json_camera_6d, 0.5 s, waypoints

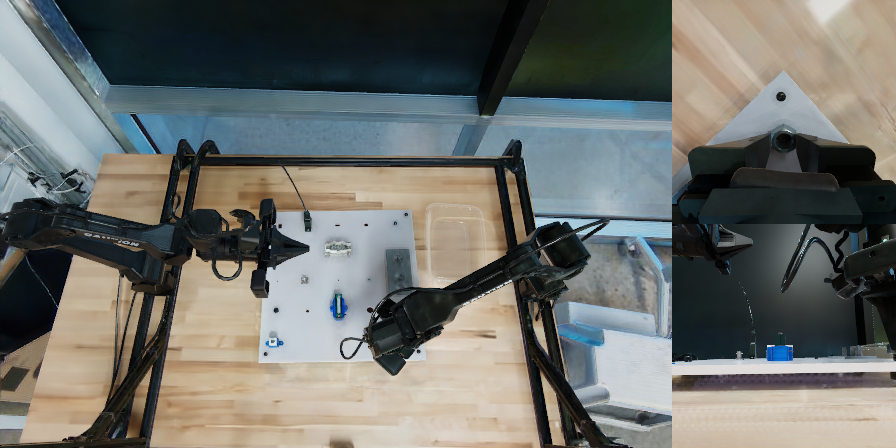R 159 261 960, 1 43 90, -67 67 -31, 23. Camera 1033, -1 -43 -90
{"arm": {"position": [0.159, 0.261, 0.960], "rotation": [0.741, 0.604, -0.293, -0.671, 0.673, -0.311], "gripper": 0.023}}

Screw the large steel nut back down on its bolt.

{"arm": {"position": [0.159, 0.265, 0.971], "rotation": [0.738, 0.608, -0.293, -0.675, 0.669, -0.312], "gripper": 0.000}}
